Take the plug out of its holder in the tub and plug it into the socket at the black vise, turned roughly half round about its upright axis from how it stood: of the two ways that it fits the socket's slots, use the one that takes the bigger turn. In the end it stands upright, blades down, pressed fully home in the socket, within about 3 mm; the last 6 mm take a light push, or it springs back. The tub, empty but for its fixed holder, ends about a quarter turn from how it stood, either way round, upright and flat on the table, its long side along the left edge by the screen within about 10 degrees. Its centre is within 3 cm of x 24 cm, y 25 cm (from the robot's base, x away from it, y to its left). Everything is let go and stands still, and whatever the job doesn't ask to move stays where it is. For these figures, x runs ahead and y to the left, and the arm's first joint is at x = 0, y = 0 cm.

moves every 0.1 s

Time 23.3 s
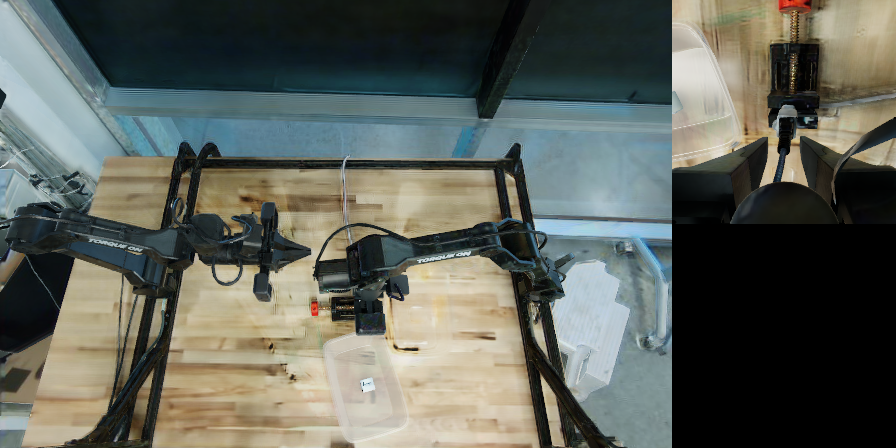C565 R514734310499600496498504600028

hold
hold
hold
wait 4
R512491500501500500508
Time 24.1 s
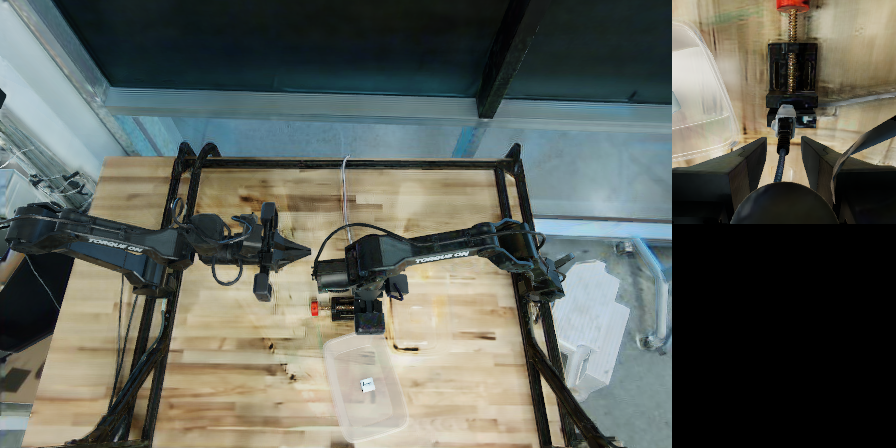C565 R515734310500600496498504600030

R523481500500500500508
R528477499499504501505
R527479498498507501500
R520487492497513502500
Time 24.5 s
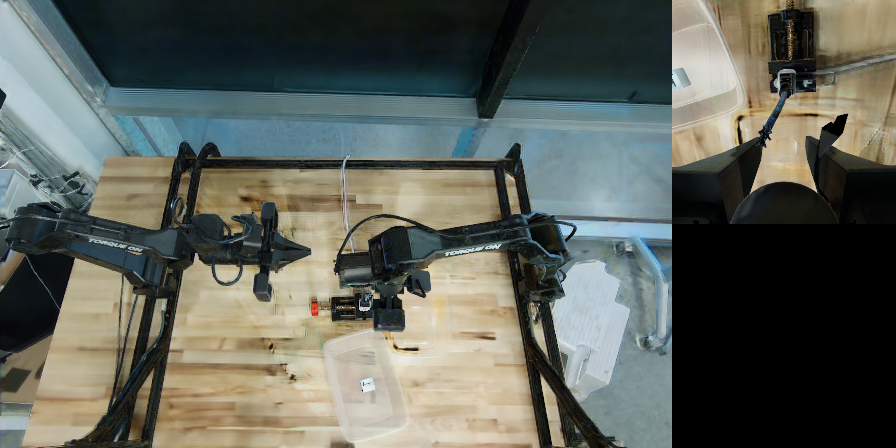C565 R525725310498600495505505600036

R514494487496517503500
R509501482495520503500
R506503480495520503500
R504506478495520503500
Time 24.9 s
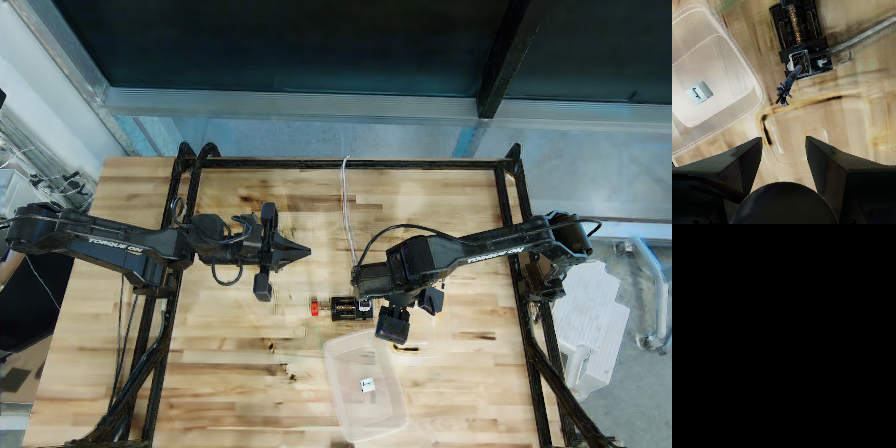C565 R528725303492599491531511594036

R503506478495520503500
R503507478495520503500
R504507477495520503500
R504507477495520503500
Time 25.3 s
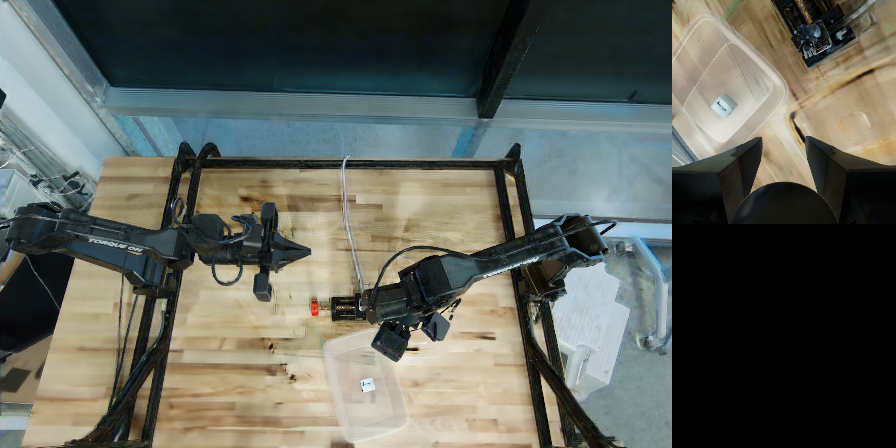C565 R530728294484598488555519581036

R504507479495520503500
R503506478495520503500
R503507478495520503500
R503508478495520503500
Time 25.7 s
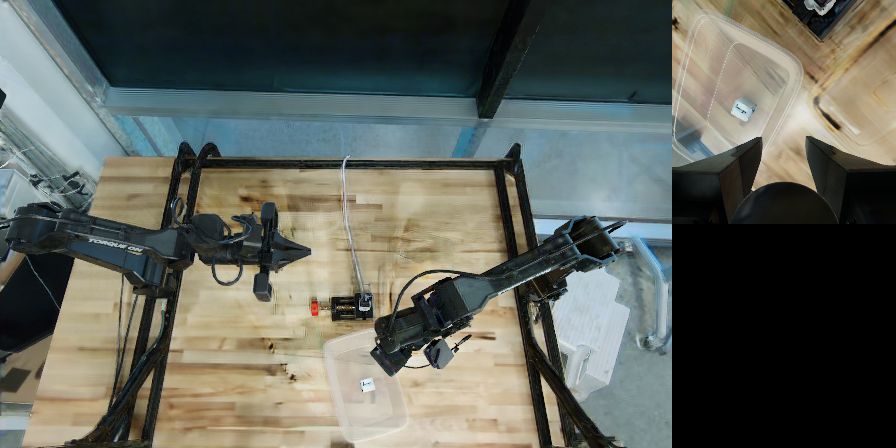C565 R531731285477596488574526562036

R504508478495520503500
R503510480496519503500
R502510484496516502500
R502508489497512502500
